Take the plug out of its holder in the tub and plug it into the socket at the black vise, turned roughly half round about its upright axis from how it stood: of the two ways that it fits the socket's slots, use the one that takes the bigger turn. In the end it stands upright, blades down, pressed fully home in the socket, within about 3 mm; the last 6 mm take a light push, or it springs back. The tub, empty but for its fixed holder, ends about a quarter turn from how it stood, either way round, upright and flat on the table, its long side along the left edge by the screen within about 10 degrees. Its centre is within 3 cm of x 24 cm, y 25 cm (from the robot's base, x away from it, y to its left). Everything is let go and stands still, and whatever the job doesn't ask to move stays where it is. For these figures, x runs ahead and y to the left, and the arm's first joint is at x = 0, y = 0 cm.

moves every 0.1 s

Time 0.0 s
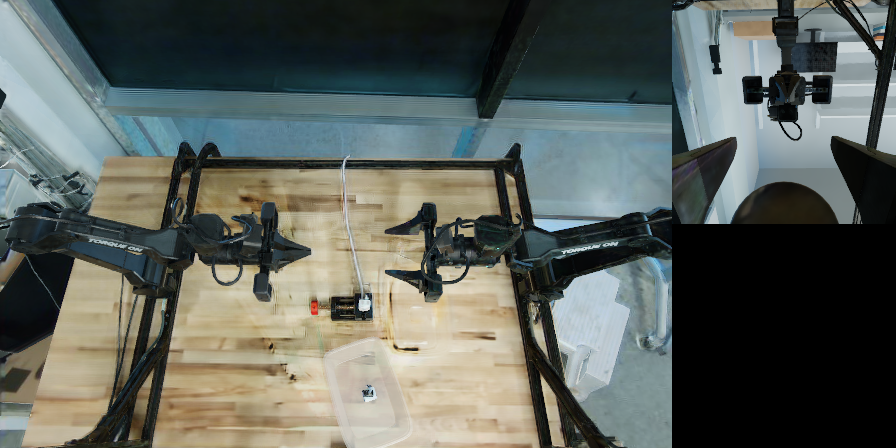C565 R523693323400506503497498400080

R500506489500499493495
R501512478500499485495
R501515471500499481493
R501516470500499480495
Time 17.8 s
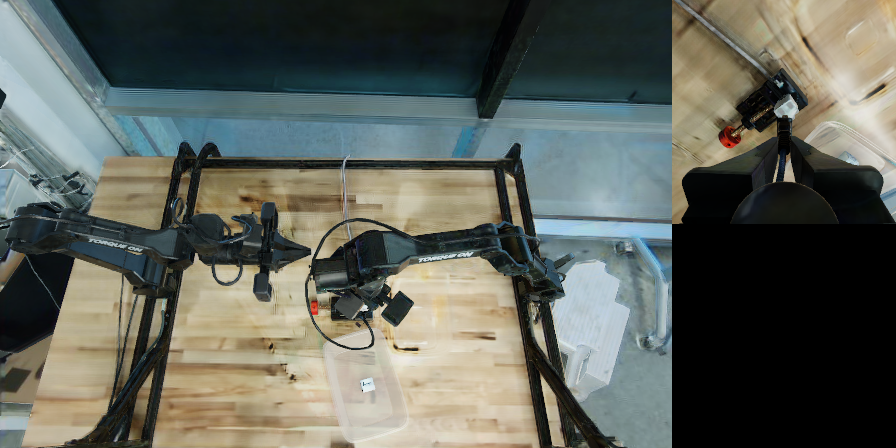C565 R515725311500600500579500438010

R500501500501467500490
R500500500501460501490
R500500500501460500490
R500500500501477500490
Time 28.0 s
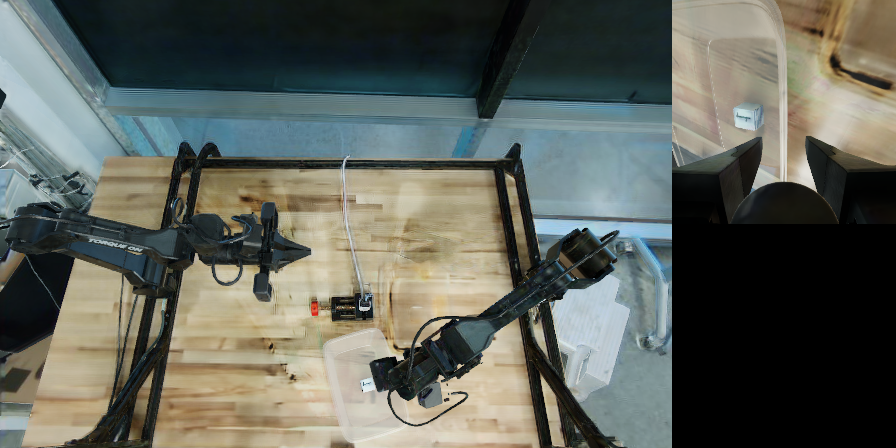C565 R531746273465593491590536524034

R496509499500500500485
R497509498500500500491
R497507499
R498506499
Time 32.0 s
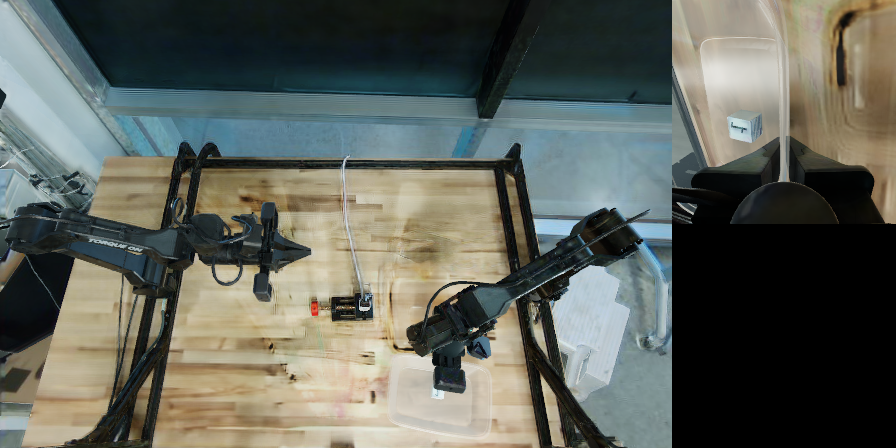C565 R556748277496593464512536593003

R507504497500483500498
R505506498500486501498
R503505499500493500498
R501504499
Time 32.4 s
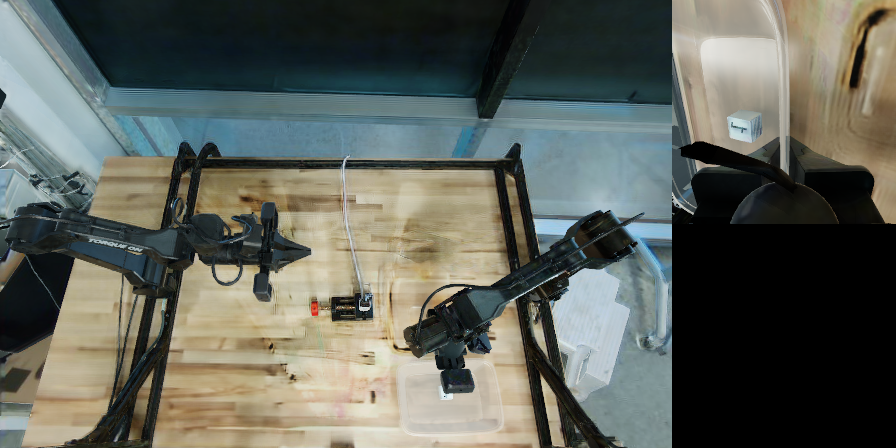C565 R557750276502593464497536593003

R500505499
R500506500
R500506500
R500506500
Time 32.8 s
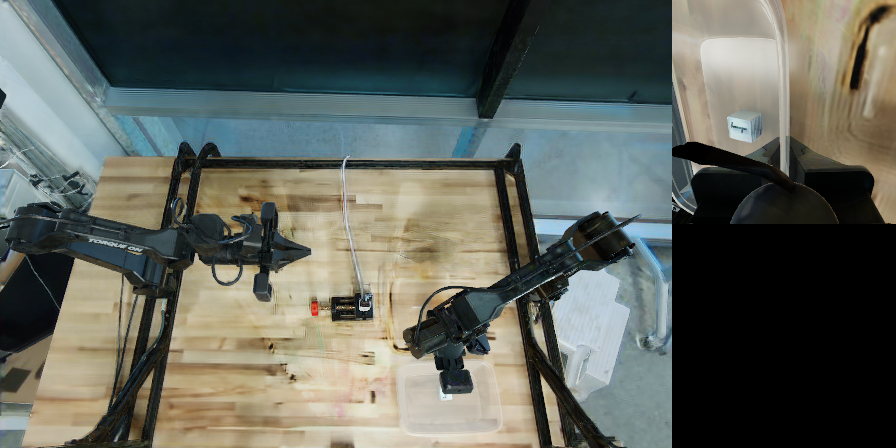C565 R557752276501593464497536593003

R500505500
R501502500
R501502500
R501502501
R501502501
hold
R501501501
R501501501
R501502500
hold
R501501501
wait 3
R501501500501500500518
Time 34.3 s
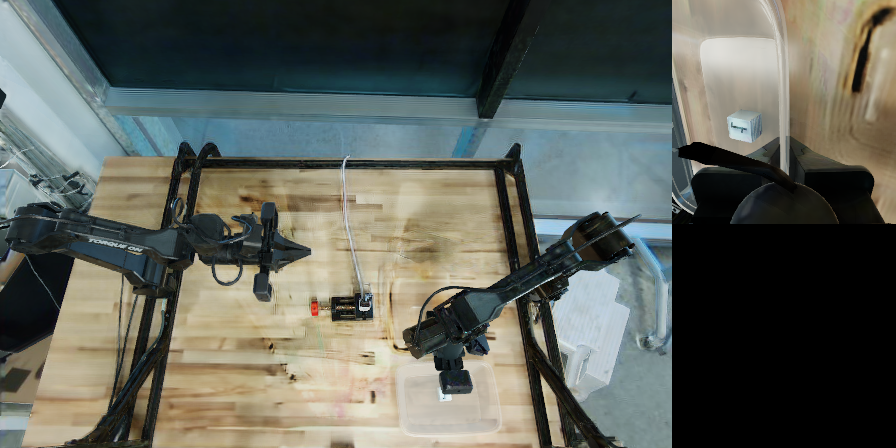C565 R557752276501593463497537593004

R501501500501500500518
R500501500500500500513
hold
hold
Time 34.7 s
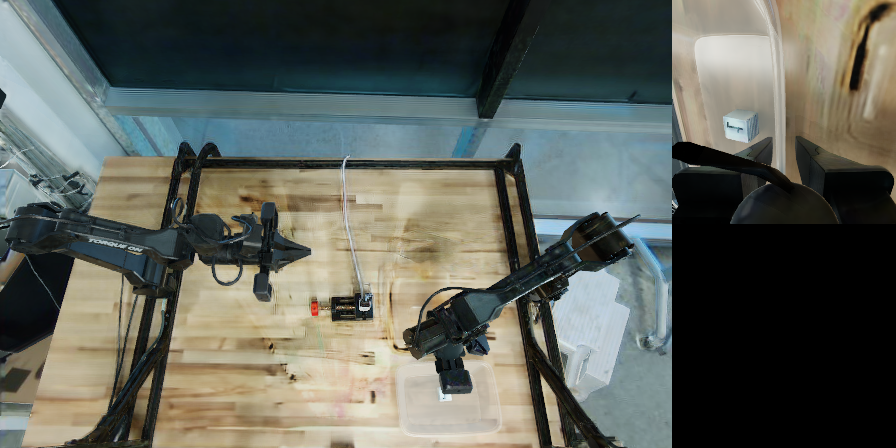C565 R558753276502593464497536593019

hold
hold
R500491504500500500514
R500481507500500500514
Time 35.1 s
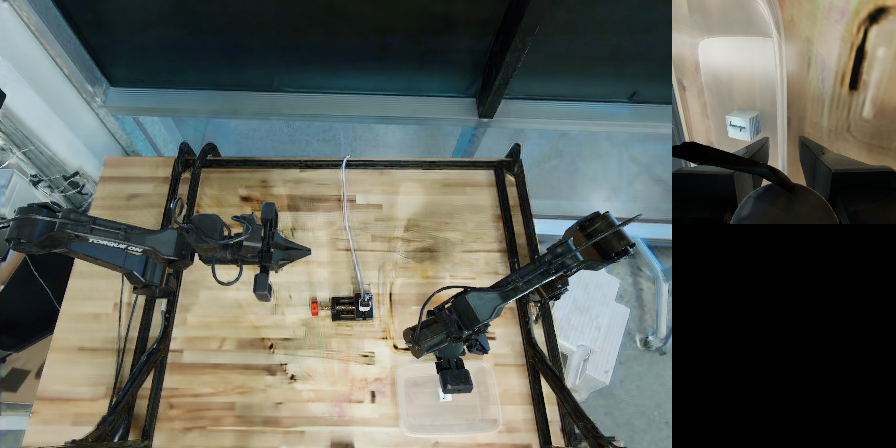C565 R557750277501593464497536593028

R500472511500500500510
R500467513
R500470512
R499474510
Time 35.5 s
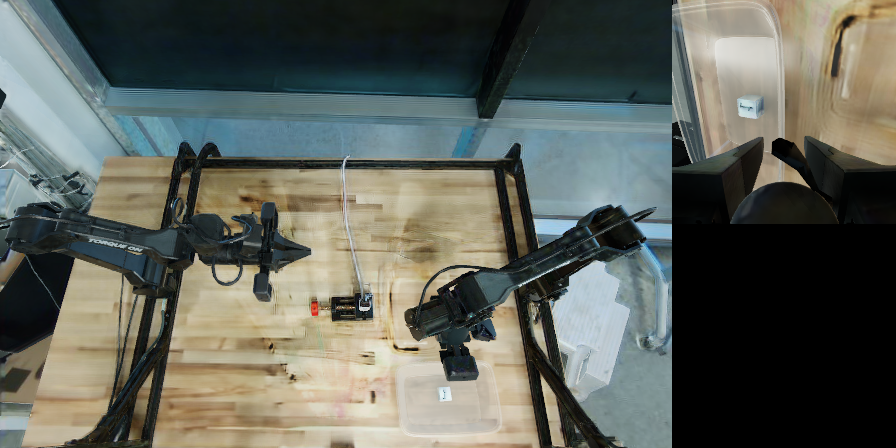C565 R557739282502593464497536593034

R499486505
R500495502
R500500499
hold
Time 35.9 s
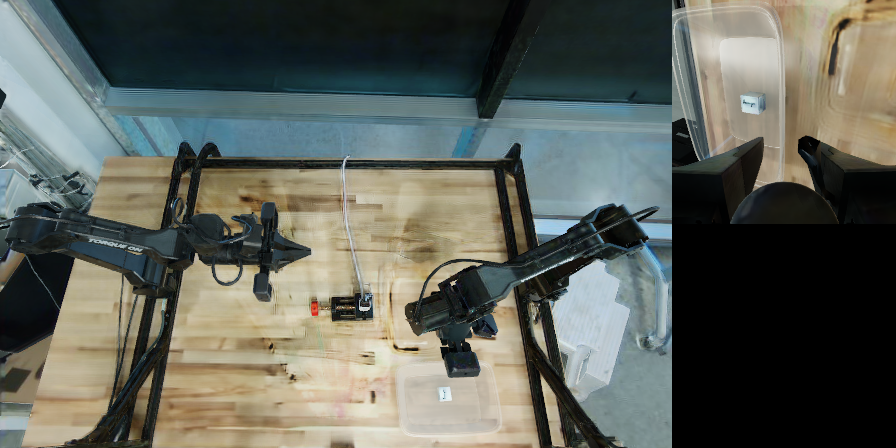C565 R557736283502593464497536593034

hold
hold
hold
hold
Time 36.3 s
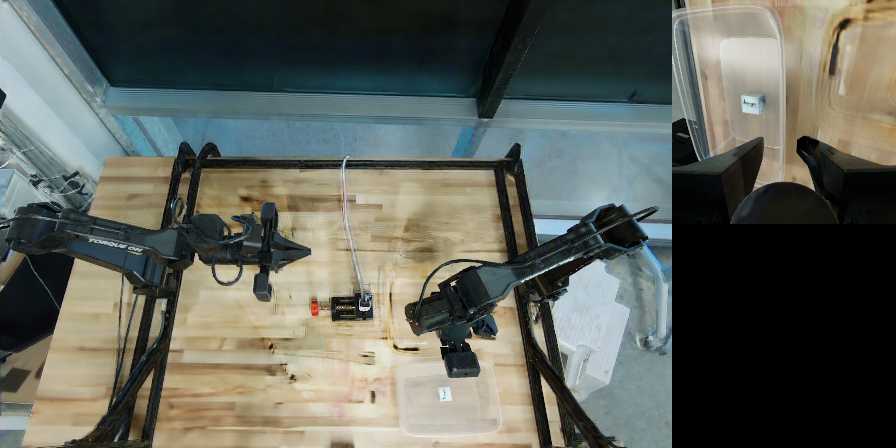C565 R557736283502593464497536593034

hold
hold
hold
hold
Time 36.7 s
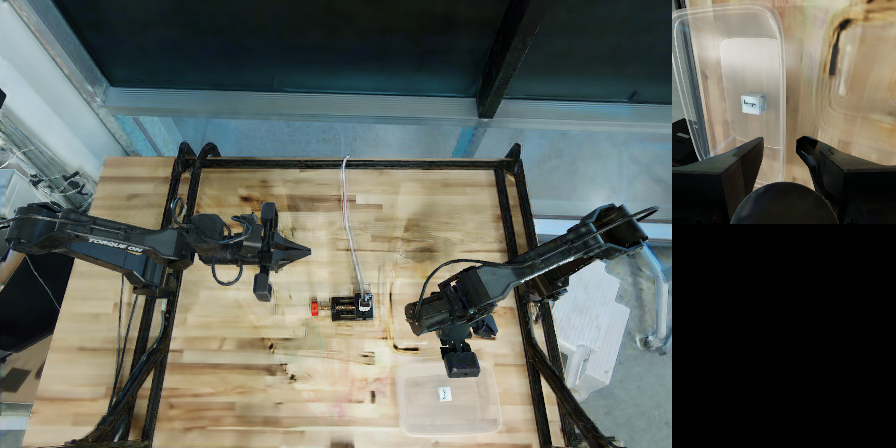C565 R557736283502593464497536593034

hold
hold
hold
hold
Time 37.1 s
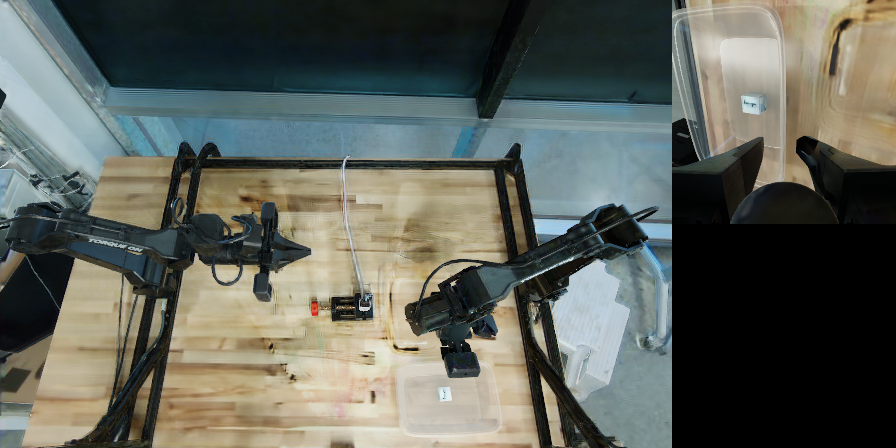C565 R557736283502593464497536593034

done
